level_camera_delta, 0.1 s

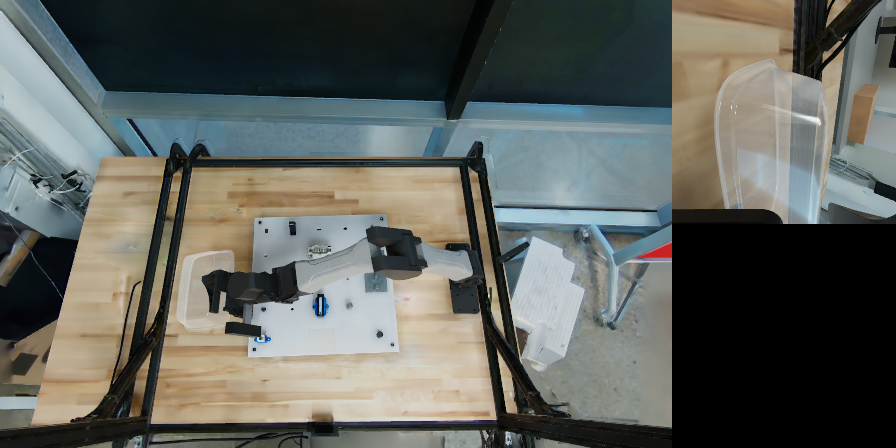R -290 991 267, -84 55 1, -55 -84 -2, 74. Camera 1072, 1 92 40, 100 -1 0

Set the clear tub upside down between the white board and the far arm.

R525489499498501495499
